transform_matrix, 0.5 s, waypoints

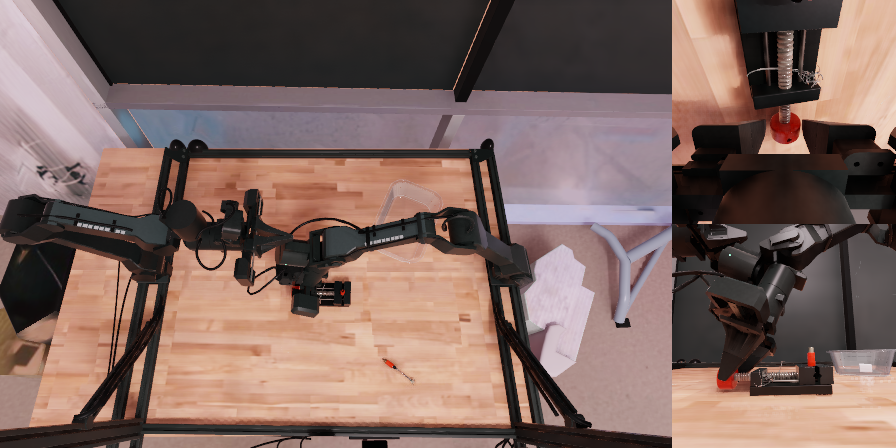R 533 49 23, 37 22 -90, 2 97 25, 39. Camera 468 303 1025, -3 -40 -92, -100 0 3
matrix: -0.927 0.024 0.374 0.533 0.114 0.968 0.222 0.049 -0.357 0.248 -0.901 0.023; gripper: 0.039

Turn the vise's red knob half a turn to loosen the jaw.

matrix: -0.932 0.020 0.363 0.534 -0.115 0.930 -0.349 0.054 -0.344 -0.367 -0.864 0.025; gripper: 0.038
